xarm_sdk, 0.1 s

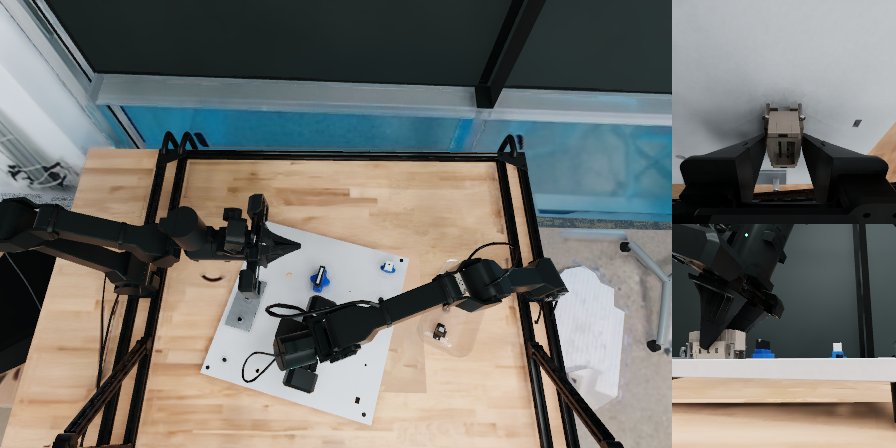R 540 145 53, 41 -11 -91, 26 97 0, 33. Camera 459 307 1029, 1 -42 -91, -100 -2 0
arm.set_servo_cartesian([540.0, 145.0, 52.6, -179.8, 25.0, 165.0])
arm.set_gripper_position(355)

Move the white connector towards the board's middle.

arm.set_servo_cartesian([538.2, 144.8, 62.5, -179.7, 25.0, 165.0])
arm.set_gripper_position(0)
